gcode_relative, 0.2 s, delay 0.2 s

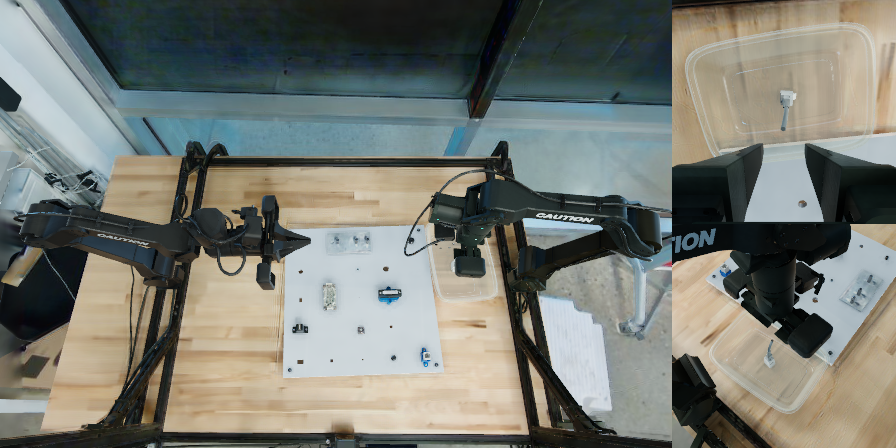R 184 -47 137, -1 0 -100, 7 100 0, 37. Camera 475 294 1025, 1 -41 -91, -100 -1 0

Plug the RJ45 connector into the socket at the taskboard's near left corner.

G91 G1 X-4.9 Y1.6 Z-11.9 A0.0 B0.0 C0.0 S29.4
